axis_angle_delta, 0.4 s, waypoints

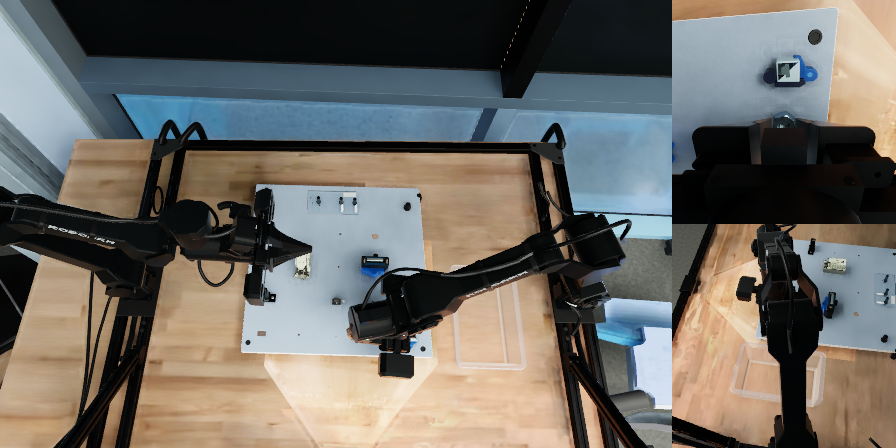R 382 95 49, 15 -1 -99, 5 100 0, 20. Camera 472 302 1004, 2 -42 -91, -100 -3 -1

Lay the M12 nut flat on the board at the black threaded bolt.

position: 0.0 0.1 0.0; rotation: -0.01 0.02 1.00 0.6; gripper: 5.8
